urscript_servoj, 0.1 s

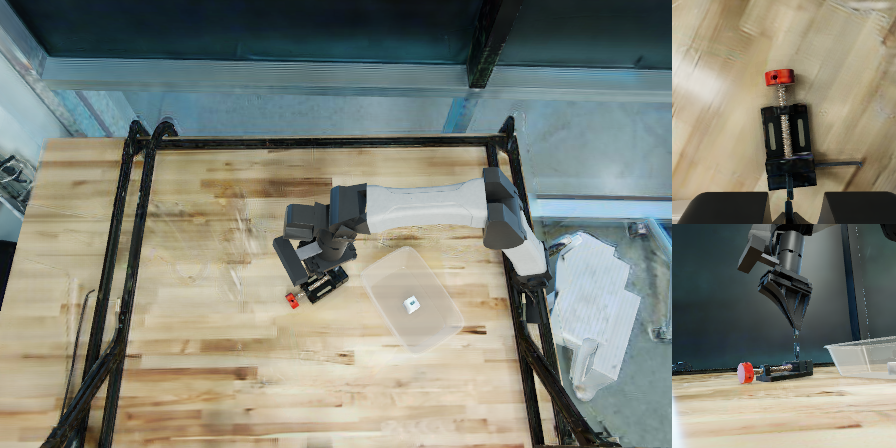R joints -2 122 111 -68 -6 -29, 421 -18 111, 20 11 -97, 47 -88 0, 5. Camera 441 317 1080, -1 -39 -92, -100 1 1
servoj([-0.0366, 2.1246, 1.9323, -1.1806, -0.1134, -0.5125])
rq_move(237)

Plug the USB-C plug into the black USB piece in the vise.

servoj([-0.0424, 2.1296, 1.9243, -1.1769, -0.1116, -0.5107])
rq_move(255)
